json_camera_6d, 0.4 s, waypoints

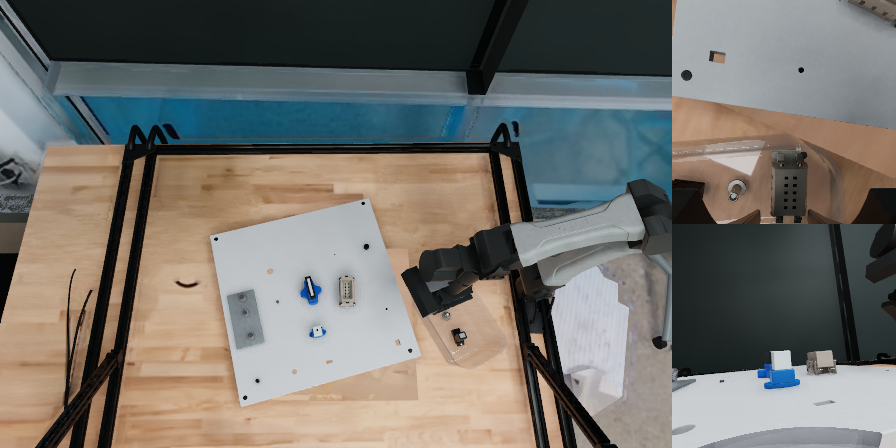R 234 142 1043, -30 45 84, -41 -86 31, 40. Camera 1060, 2 -41 -91
{"arm": {"position": [0.234, 0.142, 1.043], "rotation": [-0.861, 0.250, -0.442, -0.410, -0.857, 0.313], "gripper": 0.040}}

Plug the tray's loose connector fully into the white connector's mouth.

{"arm": {"position": [0.215, 0.150, 1.058], "rotation": [-0.852, 0.212, -0.479, -0.383, -0.875, 0.295], "gripper": 0.040}}
